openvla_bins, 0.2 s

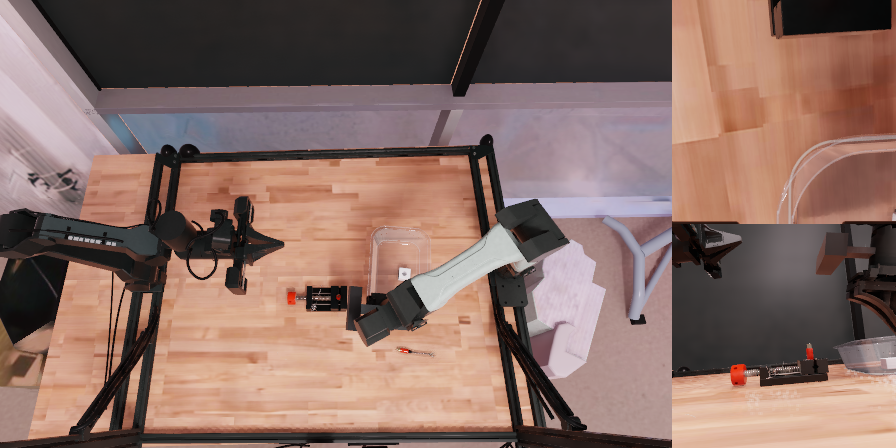R 150 209 1017, -14 19 97, 8 -98 20, 9. Camera 1065, 0 -39 -92

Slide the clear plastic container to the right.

128 107 137 128 127 128 0
